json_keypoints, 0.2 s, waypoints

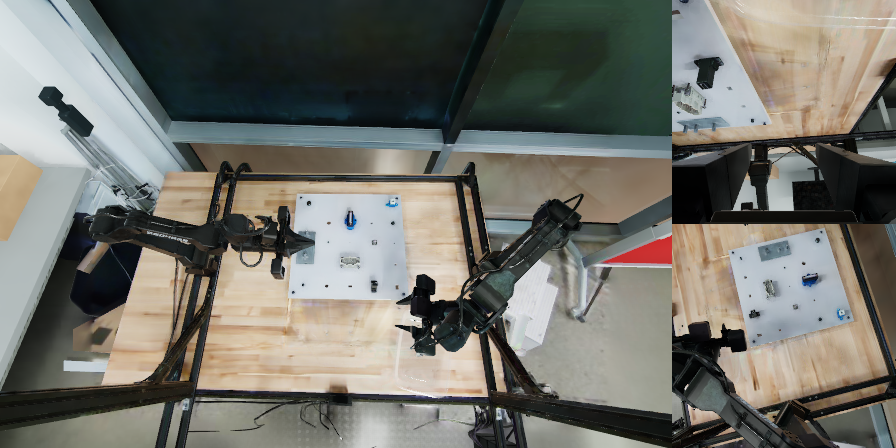R 307 166 181, 74 -6 -68, 12 99 4, 53. Camera 456 298 1015, 3 -42 -91, -100 -3 -2
{"arm": {"points": [218.4, 172.8, 262.3, 302.4, 129.4, 179.7, 310.8, 202.3, 182.7]}}

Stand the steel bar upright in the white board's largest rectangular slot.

{"arm": {"points": [217.0, 201.0, 258.9, 291.2, 159.7, 167.5, 300.1, 227.2, 169.7]}}
